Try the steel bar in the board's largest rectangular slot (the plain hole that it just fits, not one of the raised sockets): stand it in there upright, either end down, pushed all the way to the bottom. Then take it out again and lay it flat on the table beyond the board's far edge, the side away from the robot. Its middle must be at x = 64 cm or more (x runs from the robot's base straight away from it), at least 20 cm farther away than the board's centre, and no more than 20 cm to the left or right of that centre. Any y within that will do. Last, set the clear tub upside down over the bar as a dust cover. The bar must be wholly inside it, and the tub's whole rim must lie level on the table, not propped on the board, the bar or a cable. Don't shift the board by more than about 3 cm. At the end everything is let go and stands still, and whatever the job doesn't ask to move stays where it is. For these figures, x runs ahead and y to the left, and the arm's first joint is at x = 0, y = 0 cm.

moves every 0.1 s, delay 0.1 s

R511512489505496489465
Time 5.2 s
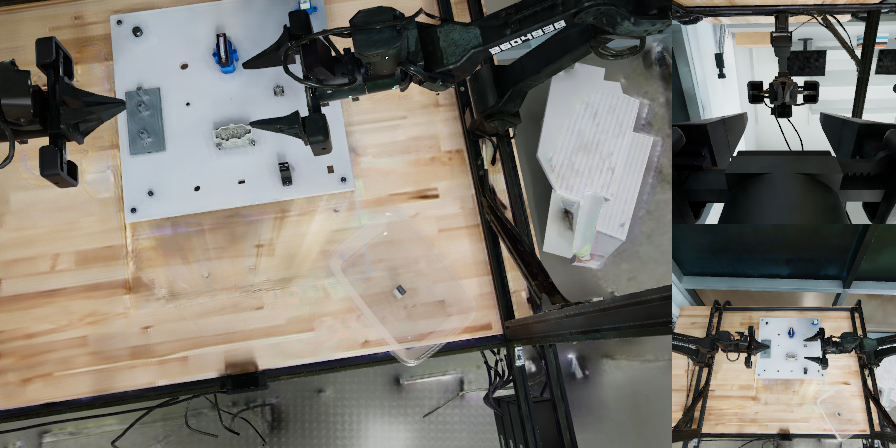C578 R471683333402511484516499401080

R523524478510493478465
R529533472513491471477
R529531474512492472495
R529528474512492473500
R529530474512492472500
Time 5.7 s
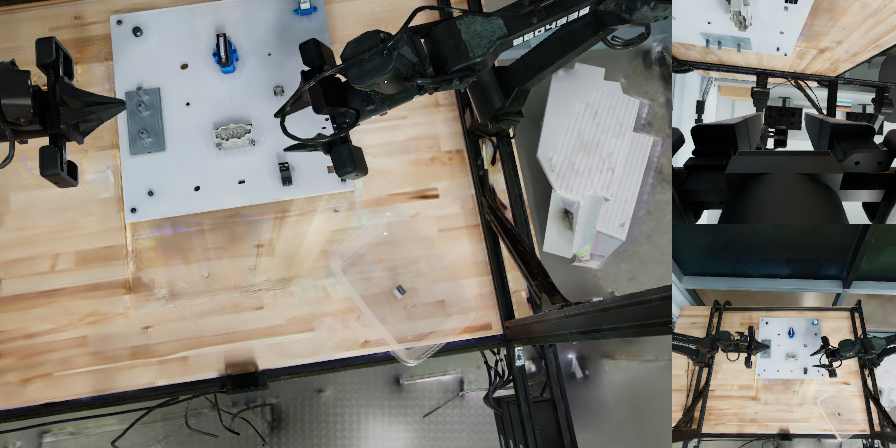C578 R483695322416550478530508405045

R529530474512492472500
R529529473512491472500
R530529473512491472500
R530528474512492473500
R530529474512492473500
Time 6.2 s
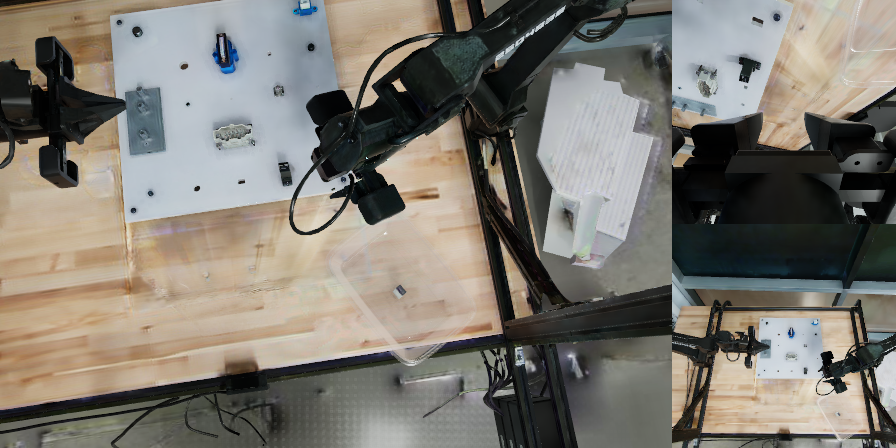C578 R498709309453587483548509413045

R530529475512491472500
R530528474512491472500
R530528474513492472500
R518516484507495483500
R506505495502499494500
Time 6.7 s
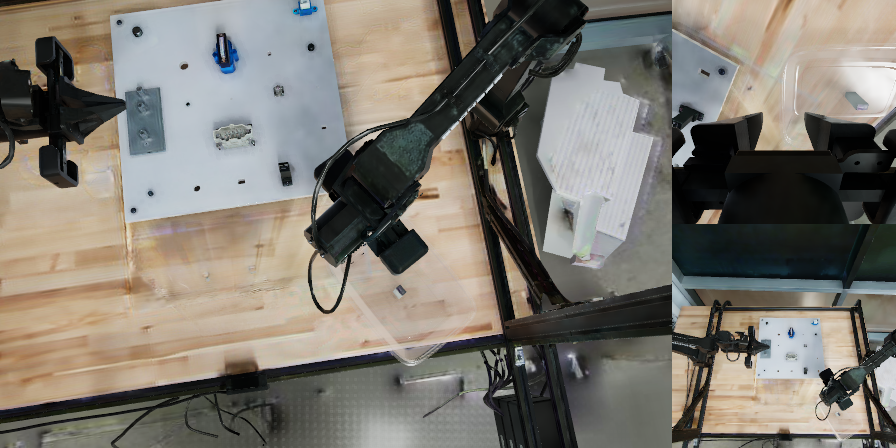C578 R513723297498600499563501422045

hold
hold
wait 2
R507505488
R514509475
R514508476
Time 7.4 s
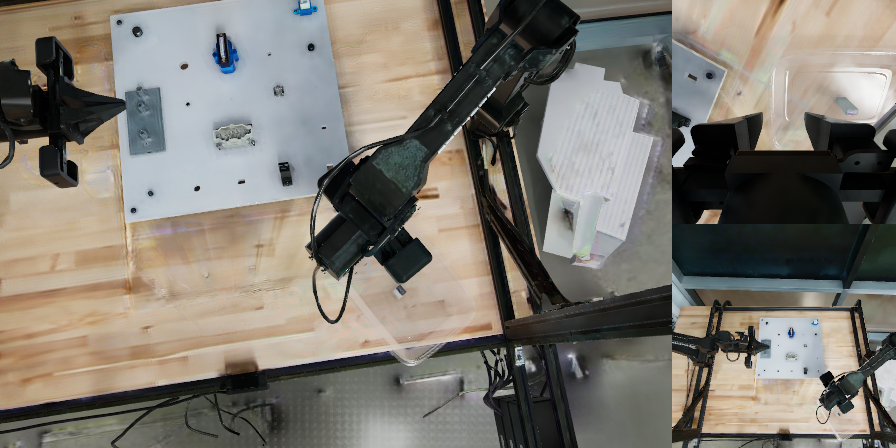C578 R515724294501600500563500422045

R514508476
R515509473
R514508476
R511509480499500500500
R510510482
